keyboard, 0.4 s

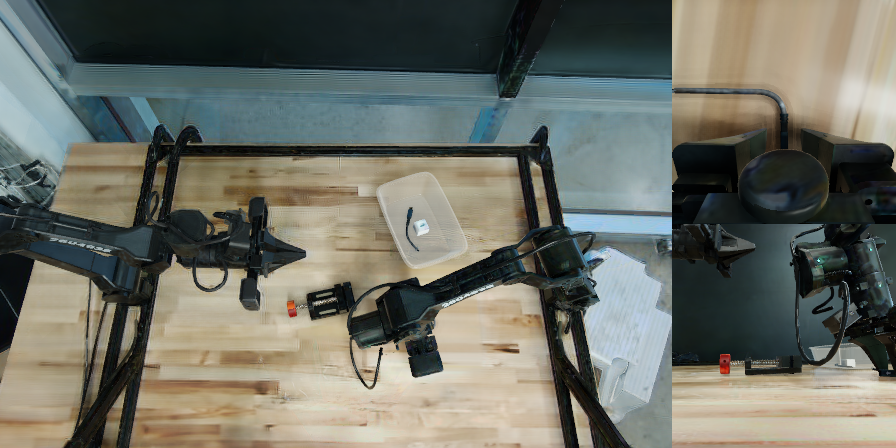R 167 1015 215, 25 97 5, 19 0 -98, 30. Camera 1029, -1 91 42, 100 1 0

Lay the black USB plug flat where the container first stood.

> d3 r24 j1
